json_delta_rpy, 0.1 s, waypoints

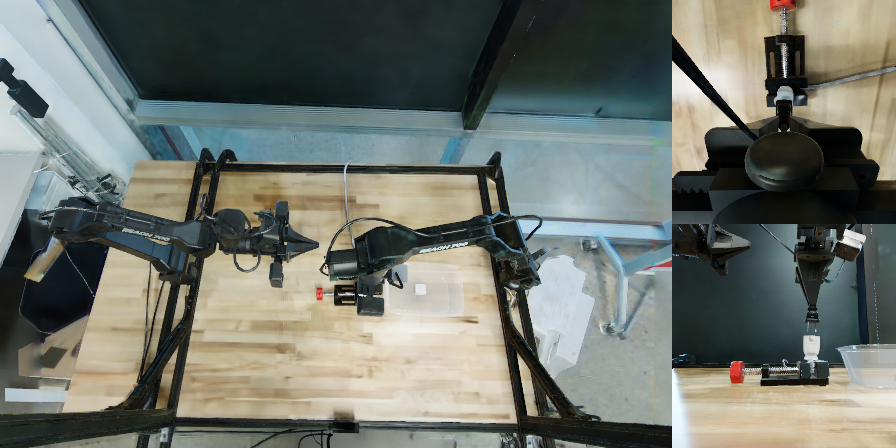R 416 53 140, 4 0 -100, -3 -100 0, 10. Camera 488 315 1041, 1 -42 -91, -100 -2 0

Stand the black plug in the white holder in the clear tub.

{"arm": {"position": {"x": 0.2, "y": -0.2, "z": -10.8}, "rotation": {"roll": -0.2, "pitch": 0.1, "yaw": -0.1}, "grip": 0.00}}
